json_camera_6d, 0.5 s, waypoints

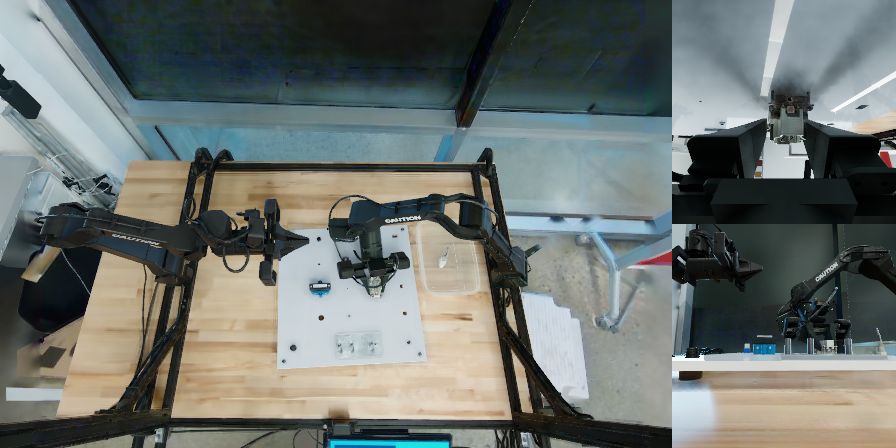R 106 176 986, 12 94 32, 99 -15 7, 34. Camera 1017, 0 -42 -91
{"arm": {"position": [0.106, 0.176, 0.986], "rotation": [-0.114, -0.306, 0.945, 0.986, -0.154, 0.069], "gripper": 0.034}}

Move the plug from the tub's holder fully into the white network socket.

{"arm": {"position": [0.104, 0.177, 0.984], "rotation": [-0.125, -0.303, 0.945, 0.985, -0.149, 0.083], "gripper": 0.054}}
